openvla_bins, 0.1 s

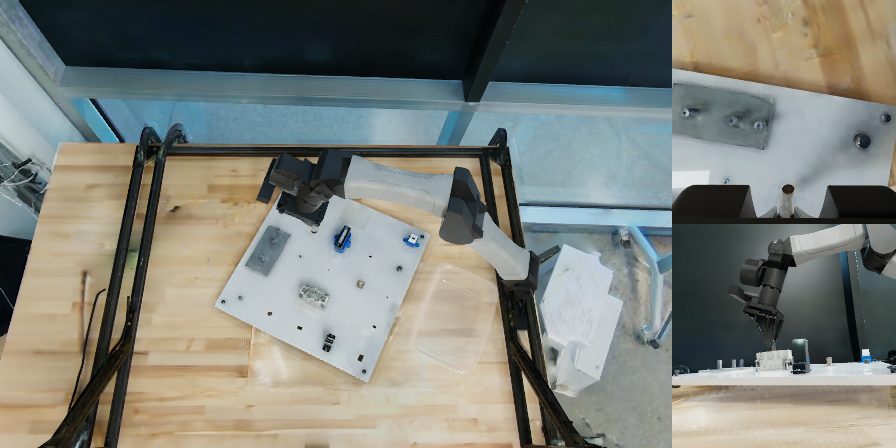R -56 -7 1062, -35 28 89, 28 -88 39, 13. Camera 1067, 2 -40 -92

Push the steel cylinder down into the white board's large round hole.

128 130 132 128 128 128 0
